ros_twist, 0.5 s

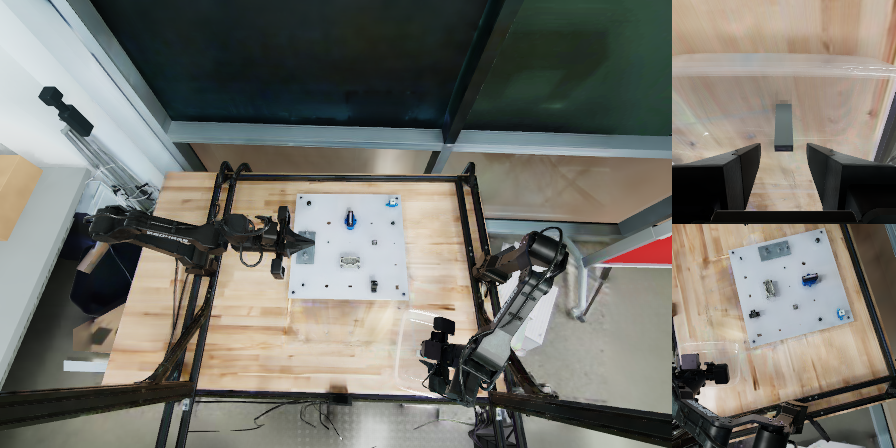R 224 251 62, 46 -8 -88, 18 98 0, 38. Camera 456 298 1015, 3 -42 -91, -100 -3 -2

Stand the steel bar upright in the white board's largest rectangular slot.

twist: {linear: {x: 0.005, y: 0.001, z: -0.019}, angular: {x: 0.01, y: -0.01, z: 0.01}}
gripper: {position: 0.033}
